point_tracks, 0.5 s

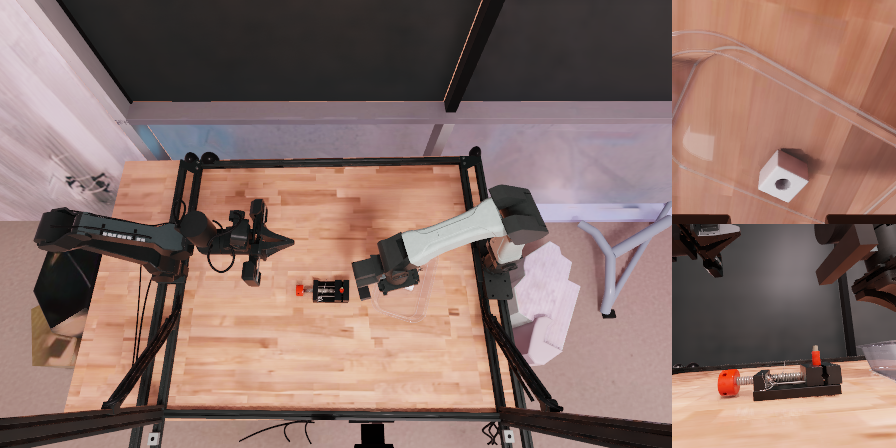R 202 138 1006, 17 35 92, -22 -90 38, 9. Camera 1068, 0 -39 -92
0: (414.4, 265.5, 0.896)
1: (415.0, 282.1, 1.001)
2: (411.8, 271.7, 1.012)

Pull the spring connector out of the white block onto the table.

0: (423.7, 277.1, 0.866)
1: (413.6, 291.4, 0.975)
2: (412.7, 283.6, 0.982)
